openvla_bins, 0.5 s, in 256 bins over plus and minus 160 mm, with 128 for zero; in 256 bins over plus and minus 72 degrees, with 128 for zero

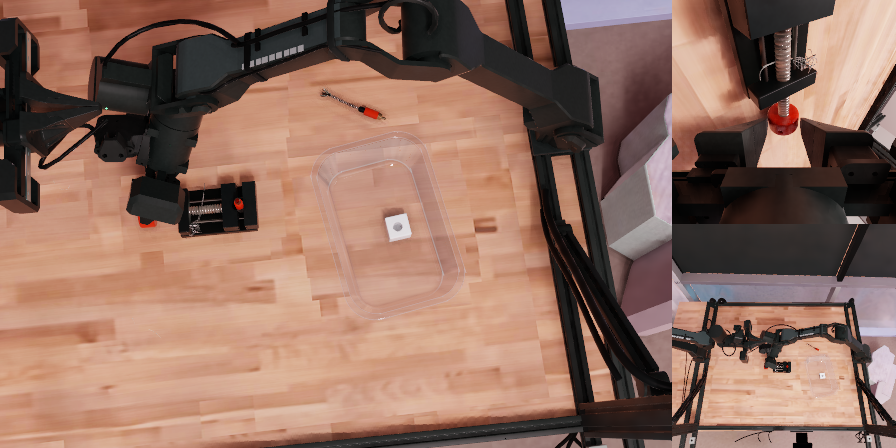R -235 -21 1099, -36 72 59, 6 65 -75, 34. Camera 1095, 0 -23 -97

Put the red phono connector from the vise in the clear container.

159 116 105 146 112 140 126
